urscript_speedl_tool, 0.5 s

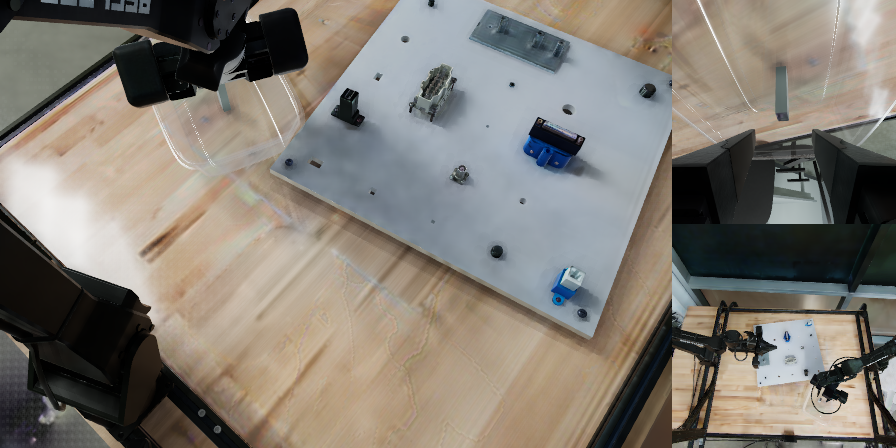R -135 473 439, -20 82 54, -95 -1 -33, 44. Camera 551, 1 89 46, 100 -1 0

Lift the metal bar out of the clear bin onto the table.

speedl(in_tool([0.017, -0.002, 0.040, -0.10, -0.01, -0.14]), a=5)
rq_move(116)
